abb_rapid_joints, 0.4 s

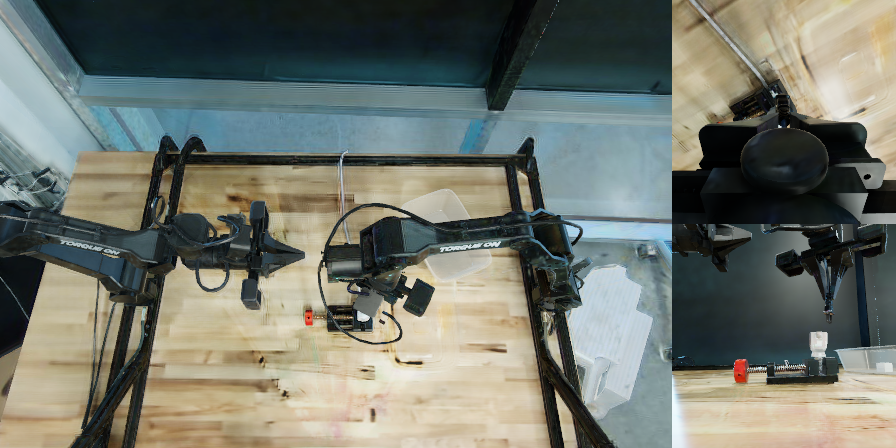R joints 4 117 109 -81 0 -58, 390 27 151, 0 0 -100, -88 47 0, 10. Camera 472 299 1040, 1 -42 -91, -100 -2 0
MoveAbsJ [4.2,116.9,108.6,-81.5,0.1,-57.9], vmax, fine, tool0;
g_MoveTo 10.0;

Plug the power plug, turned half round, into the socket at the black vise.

MoveAbsJ [6.6,122.2,116.8,-84.5,0.1,-62.0], vmax, fine, tool0;
g_MoveTo 0.0;
